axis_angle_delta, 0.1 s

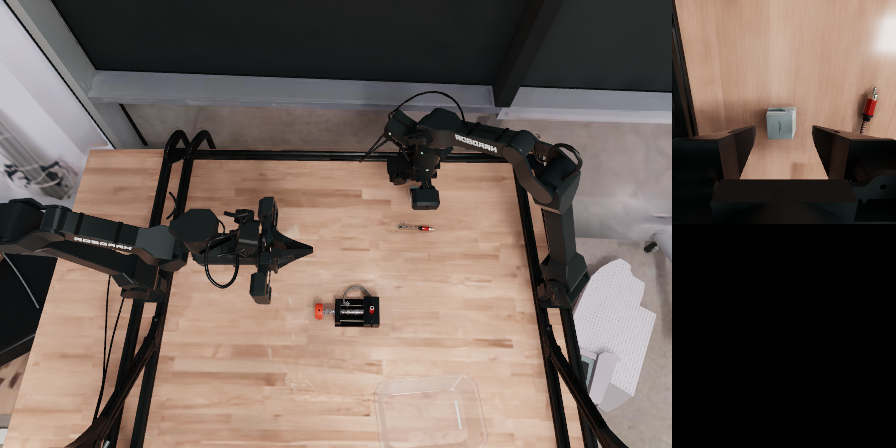R 294 -260 44, -2 0 -100, -3 100 0, 54. Camera 484 321 1057, 1 -43 -90, -100 -2 0

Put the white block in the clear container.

position: 0.0 -0.5 0.1; rotation: -0.52 -0.86 0.01 1.5; gripper: 5.5
